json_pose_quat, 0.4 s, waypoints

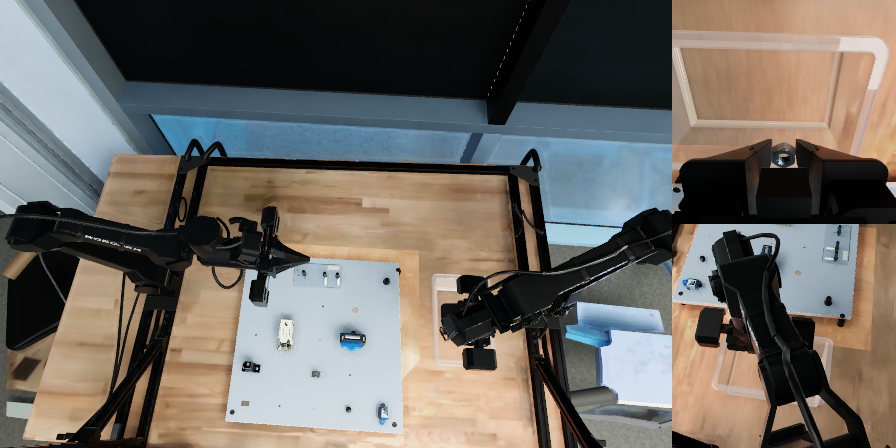R 202 86 93, 19 1 -98, -3 100 0, 18. Camera 438 284 1039, 5 -41 -91, -100 -7 -2
{"arm": {"position": [0.202, 0.086, 0.093], "rotation": [0.094, -0.014, 0.995, 0.003], "gripper": 0.018}}

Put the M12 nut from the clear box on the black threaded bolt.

{"arm": {"position": [0.258, 0.128, 0.113], "rotation": [0.098, -0.185, 0.978, 0.018], "gripper": 0.000}}
